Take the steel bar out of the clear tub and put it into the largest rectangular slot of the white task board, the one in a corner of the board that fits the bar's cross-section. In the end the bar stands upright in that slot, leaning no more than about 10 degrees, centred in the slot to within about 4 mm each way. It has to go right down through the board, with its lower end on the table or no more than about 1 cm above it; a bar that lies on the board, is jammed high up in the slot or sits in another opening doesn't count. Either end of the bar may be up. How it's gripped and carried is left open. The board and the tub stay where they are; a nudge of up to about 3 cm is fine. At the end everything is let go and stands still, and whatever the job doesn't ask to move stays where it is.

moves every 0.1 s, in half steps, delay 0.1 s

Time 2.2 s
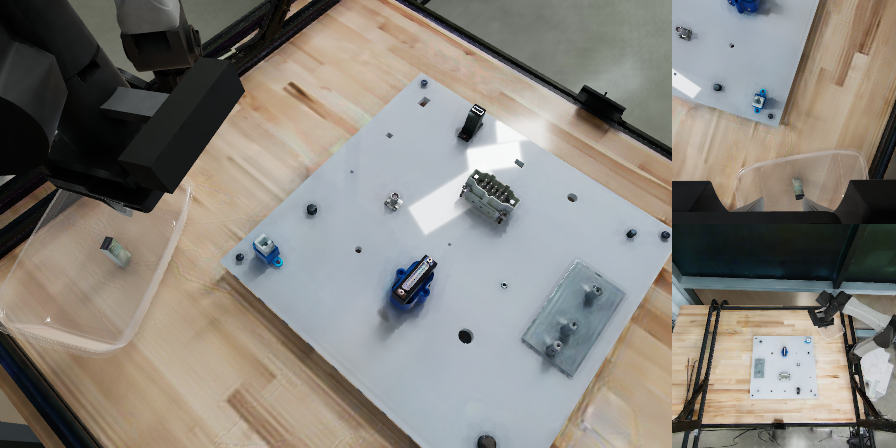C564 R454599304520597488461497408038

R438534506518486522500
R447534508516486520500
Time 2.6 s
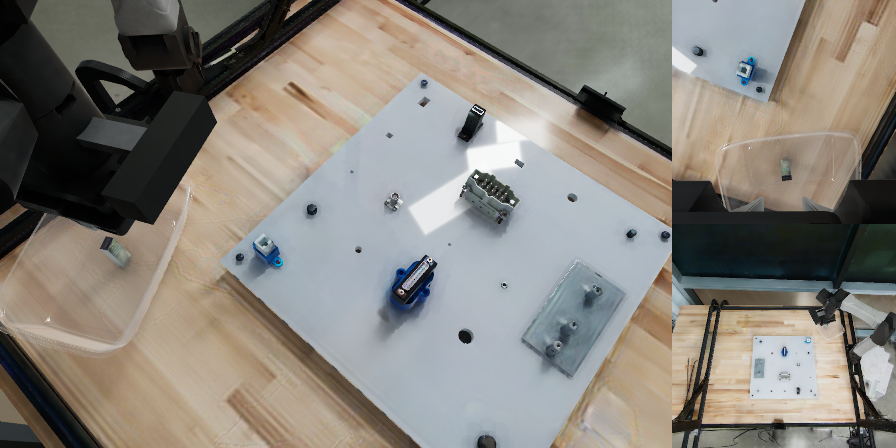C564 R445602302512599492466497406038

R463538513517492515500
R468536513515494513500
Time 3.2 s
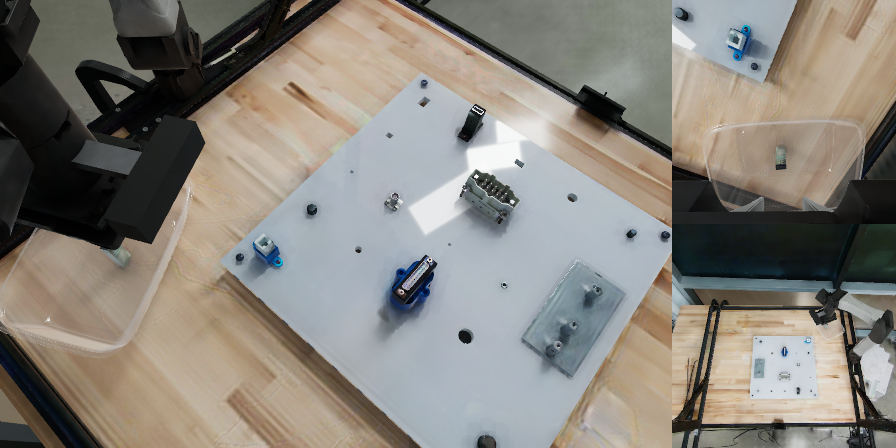C564 R440605302505600497471498404038

R480530511512496507500
R484526512511498506500
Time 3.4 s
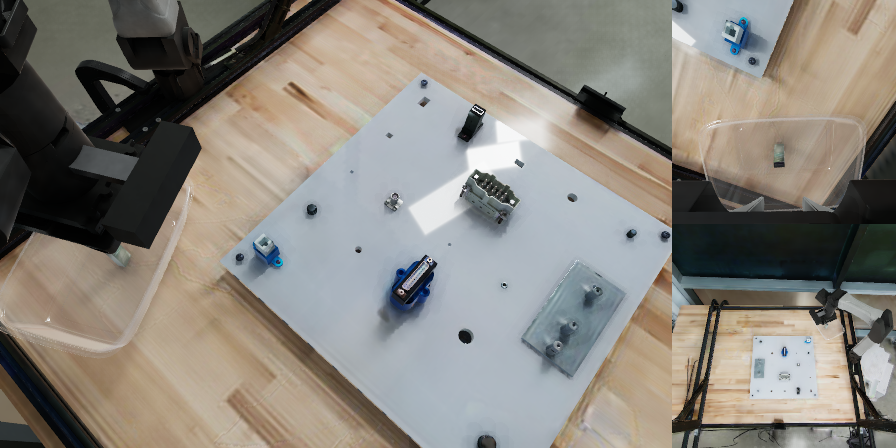C564 R439606302503600498471499404038

R488522514510498505500
R491522514511500503500
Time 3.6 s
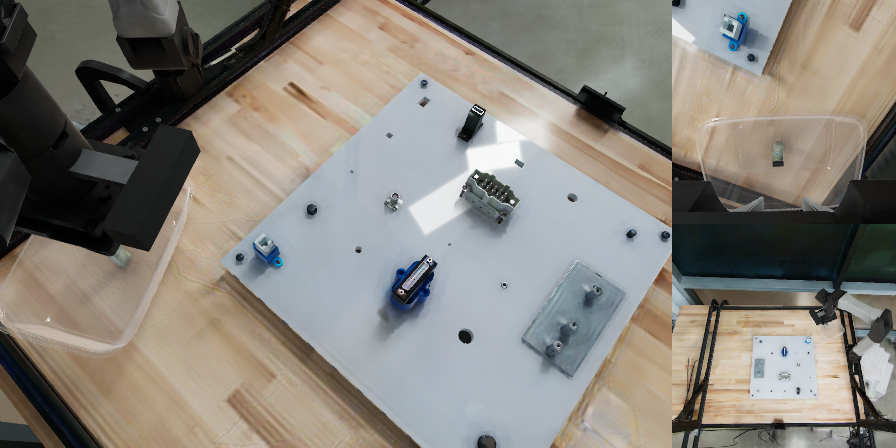C564 R438606301503600498472499404038

R491522514511500503500
R491520514511500503500
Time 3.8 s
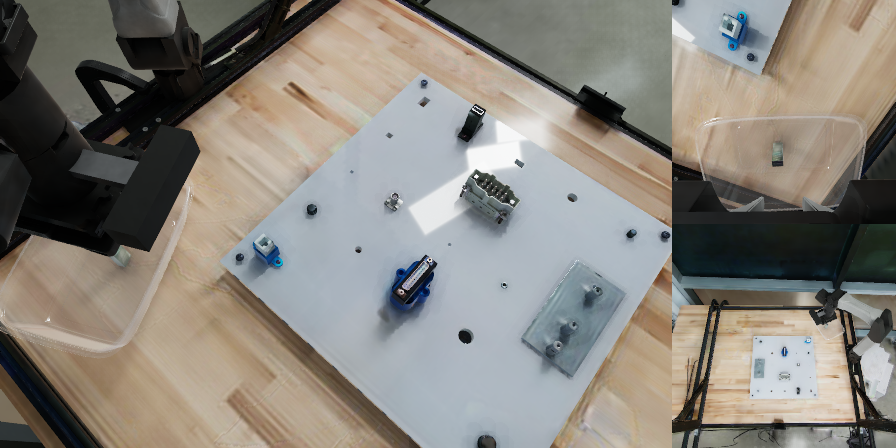C564 R438607301502600498472499404038

R493518512508500503500
R495510510506500503500
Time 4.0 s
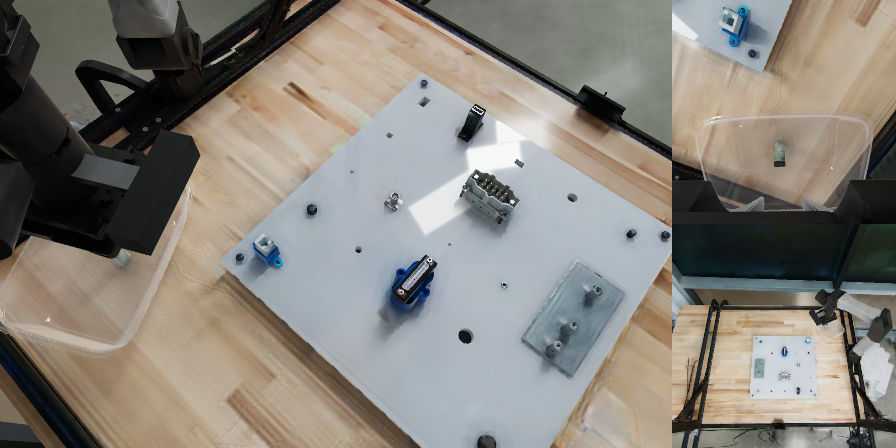C564 R437608302502600501472501404038

R498504504
hold
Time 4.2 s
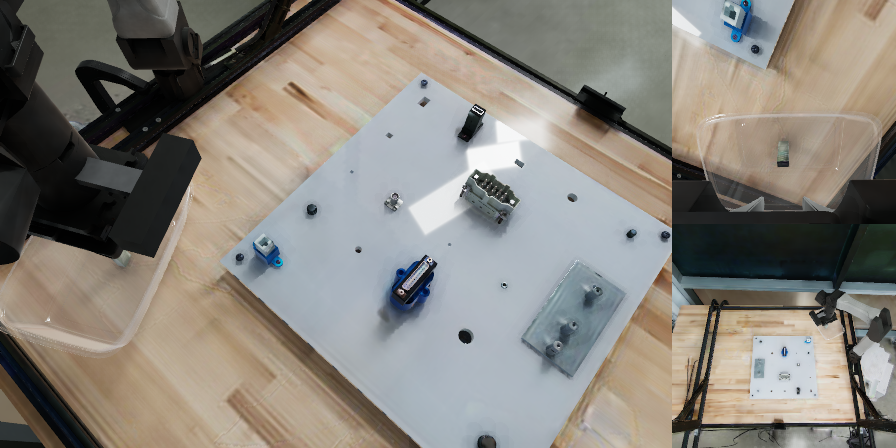C564 R437609303501600502472502404038

hold
hold
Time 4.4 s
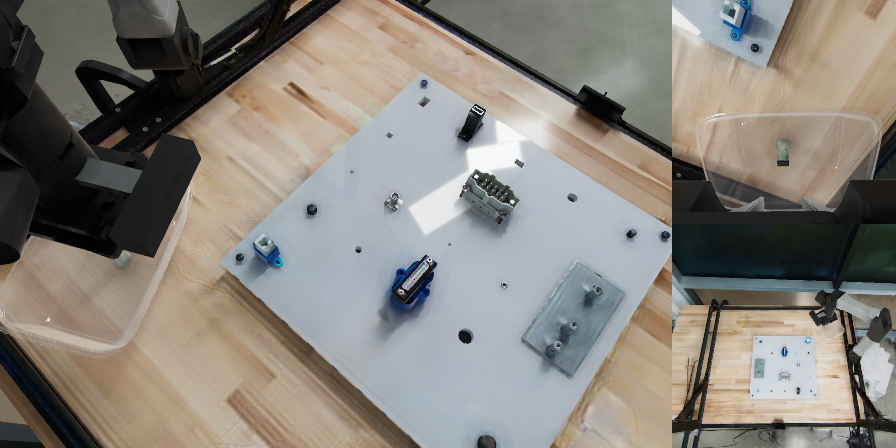C564 R437609303501600502472502404038

R506520500500498500500
R510540499
R510554499500496500500
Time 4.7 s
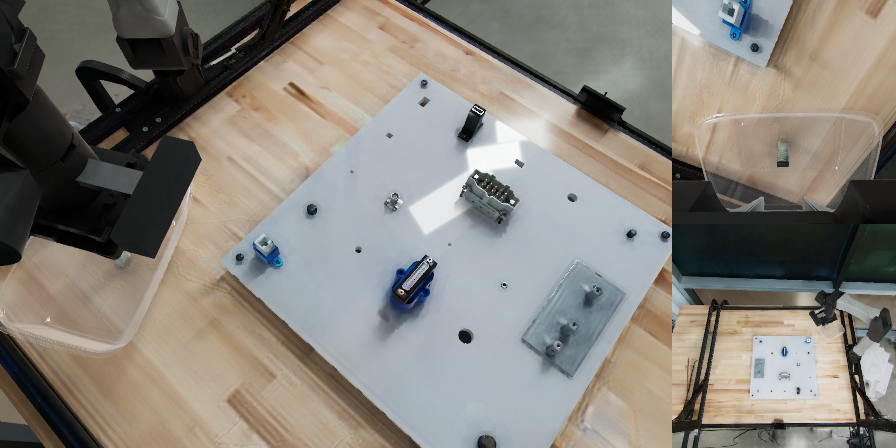C564 R437611304500600503472503404038

R507550493
R506540486
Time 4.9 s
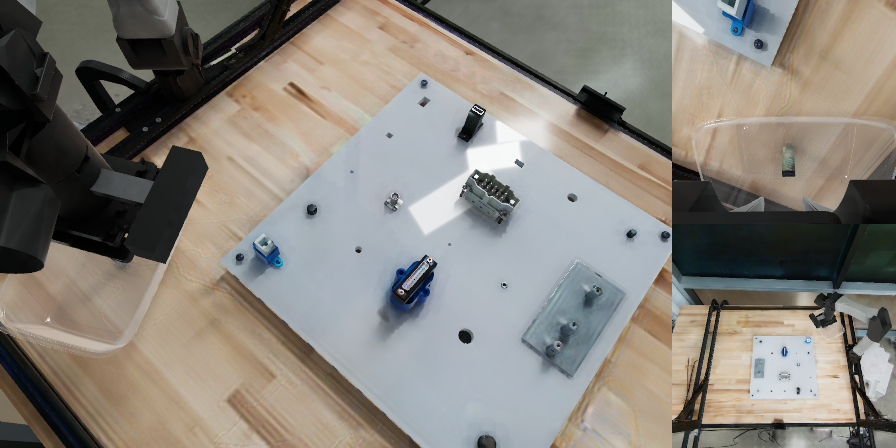C564 R437615305500600505472505404038

R505522485493498498500
R505518485493498498500
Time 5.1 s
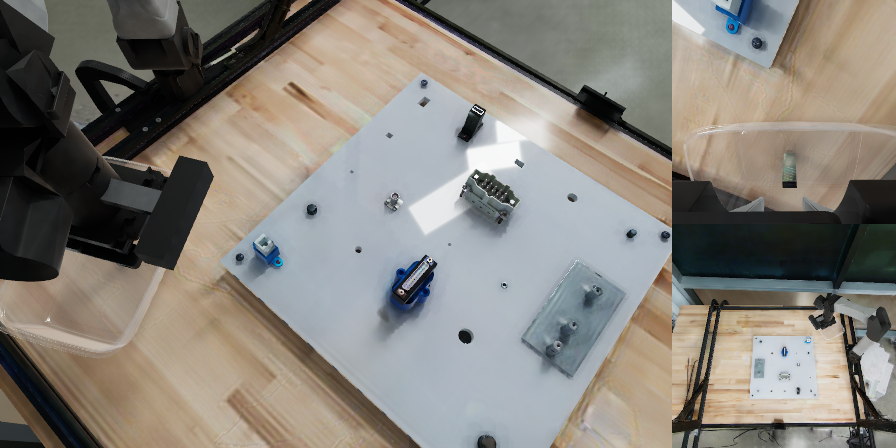C564 R437619305500600505473505404038

R505518487
R504520493
